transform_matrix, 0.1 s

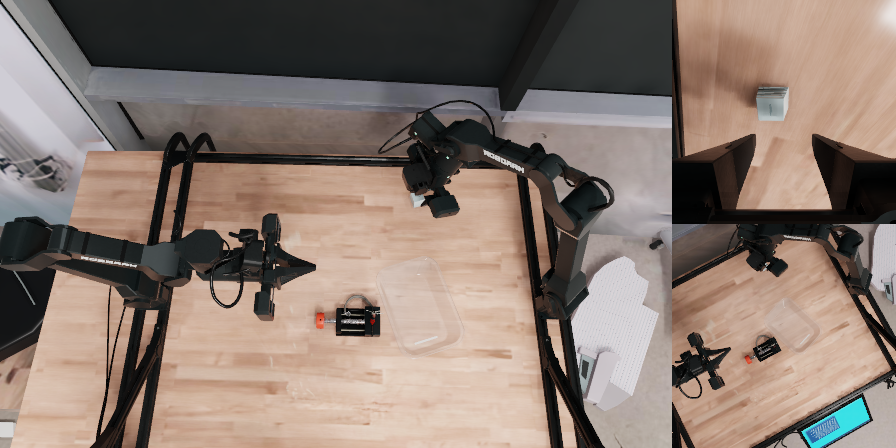R 297 -252 63, 25 8 -97, -31 95 0, 49. Camera 493 275 1124, 1 -39 -92, -100 -3 1
matrix: -0.917 -0.314 0.246 0.297 -0.304 0.949 0.080 -0.252 -0.259 -0.001 -0.966 0.063; gripper: 0.049

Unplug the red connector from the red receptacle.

matrix: -0.861 -0.361 0.359 0.302 -0.334 0.933 0.136 -0.221 -0.384 -0.002 -0.923 0.081; gripper: 0.050
